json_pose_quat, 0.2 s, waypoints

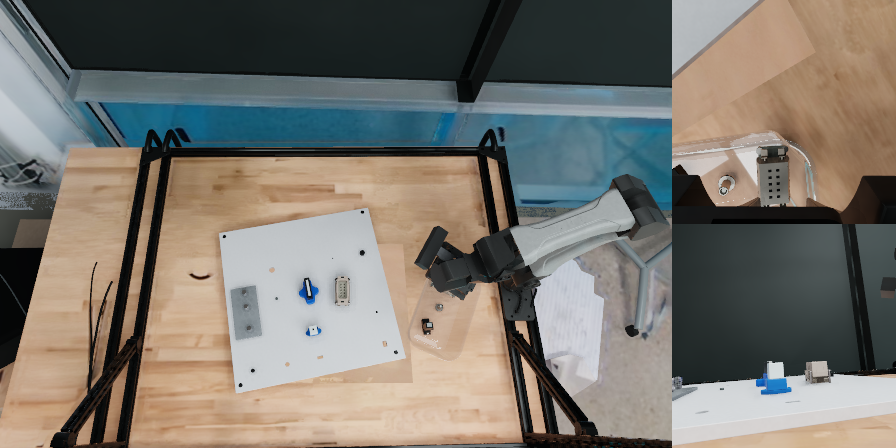R 156 17 64, 20 -26 -94, -51 -85 13, 41. Camera 462 314 1072, -2 -40 -92, -100 1 2
{"arm": {"position": [0.156, 0.017, 0.064], "rotation": [0.103, 0.953, -0.252, 0.134], "gripper": 0.041}}

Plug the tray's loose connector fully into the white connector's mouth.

{"arm": {"position": [0.164, 0.026, 0.071], "rotation": [0.090, 0.956, -0.246, 0.133]}}
